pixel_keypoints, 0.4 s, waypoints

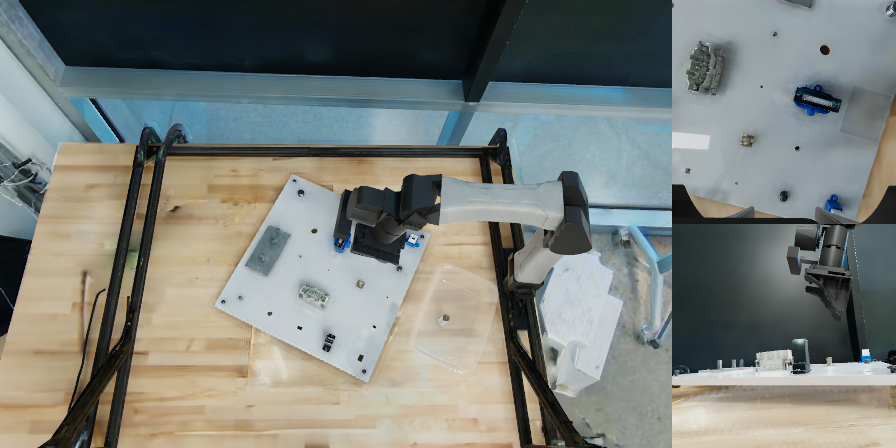R 108 53 985, -28 33 90, 18 -90 39, 53. Camera 1067, 2 -40 -92

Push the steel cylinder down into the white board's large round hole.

R653575480620630467608590462
